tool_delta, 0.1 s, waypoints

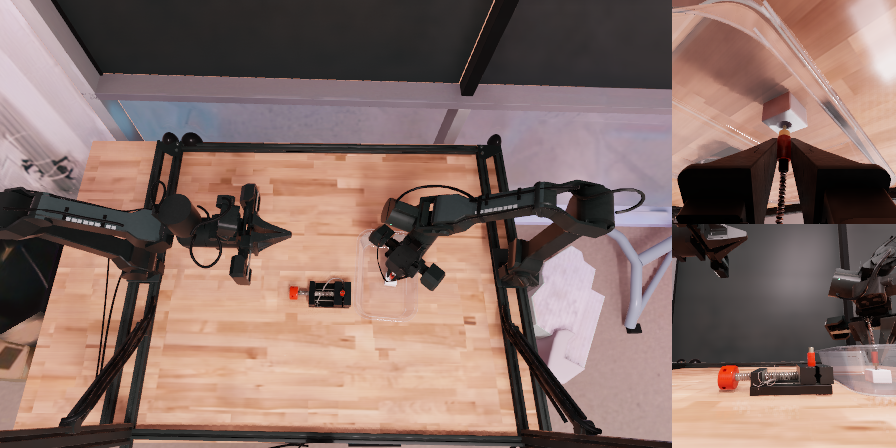R 171 980 299, -35 86 -38, 75 1 -66, 10. Camera 1025, 3 92 40, 100 -4 0

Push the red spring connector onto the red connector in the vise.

R474497466500499500490
